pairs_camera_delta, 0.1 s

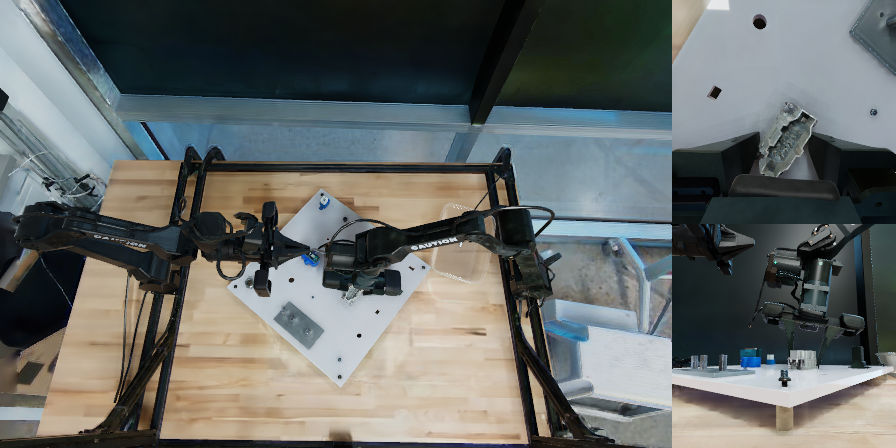R 48 170 1024, -18 54 82, -98 -14 -12, 45. Camera 1050, 0 -42 -91

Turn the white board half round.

position x=+0 y=-4 z=-3 rotation rx=+0.0 ry=-2.1 rz=-3.2 grip=-45
